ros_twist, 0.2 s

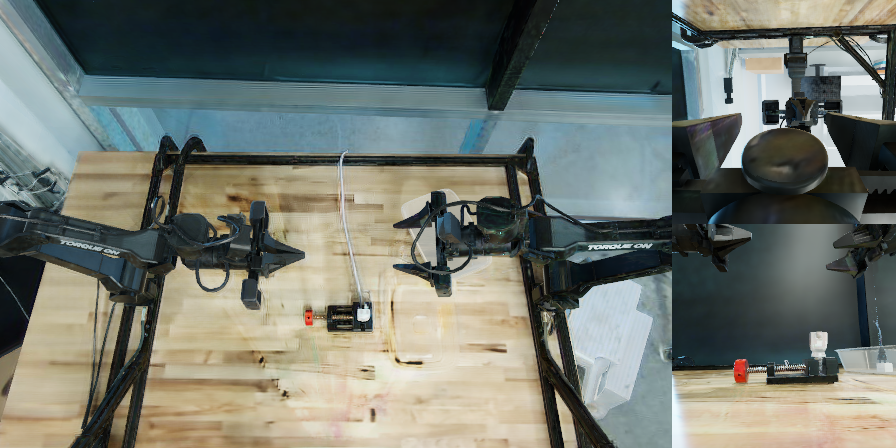R 359 -27 251, 96 -3 -28, 4 100 2, 77. Camera 472 299 1040, 1 -42 -91, -100 -2 0

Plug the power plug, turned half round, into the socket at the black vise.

twist: {linear: {x: -0.083, y: -0.068, z: -0.062}, angular: {x: -0.04, y: 0.73, z: 0.09}}
gripper: {position: 0.067}
